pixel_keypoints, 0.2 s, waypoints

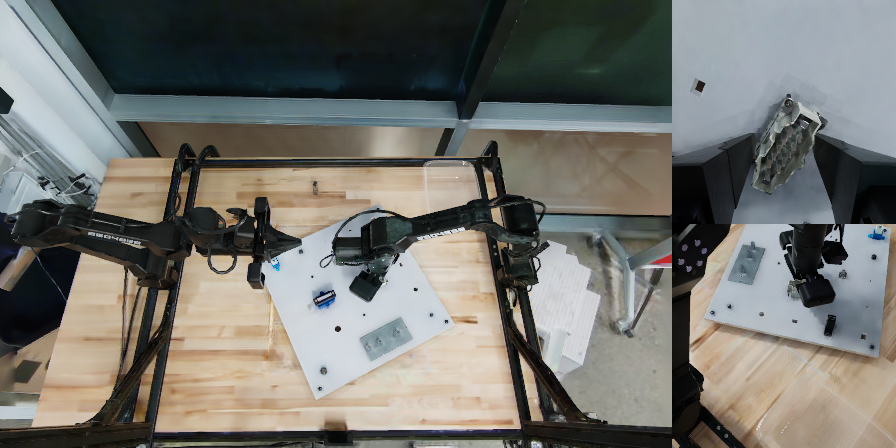R 107 130 1002, 3 43 90, -55 76 -34, 42. Camera 1010, 0 -43 -90

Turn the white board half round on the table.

R542544501539564494537574508
